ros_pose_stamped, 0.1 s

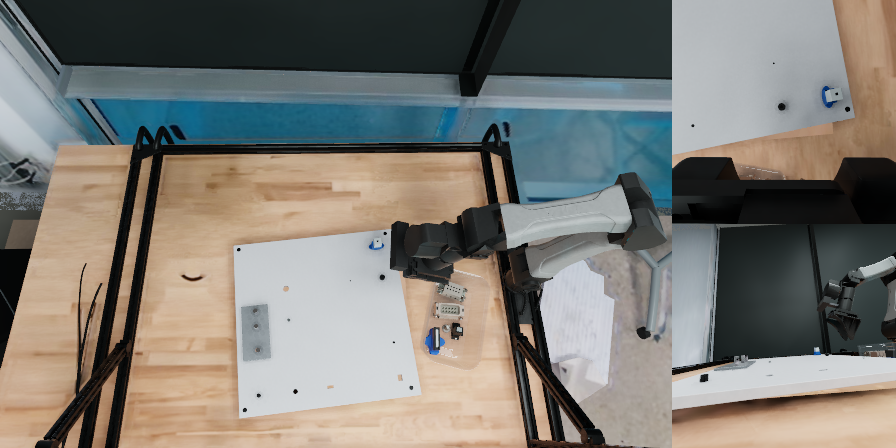R 226 1 98, 33 -6 -94, -9 -100 3, 37. Camera 446 308 1057, -2 -40 -92, -100 1 1
pose: {position: {x: 0.2260, y: 0.0007, z: 0.0980}, orientation: {x: 0.985, y: -0.040, z: 0.169, w: 0.022}}
gripper: {position: 0.0366}

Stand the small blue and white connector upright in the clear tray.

pose: {position: {x: 0.2609, y: -0.0256, z: 0.1084}, orientation: {x: 0.981, y: 0.012, z: 0.193, w: 0.004}}
gripper: {position: 0.0362}
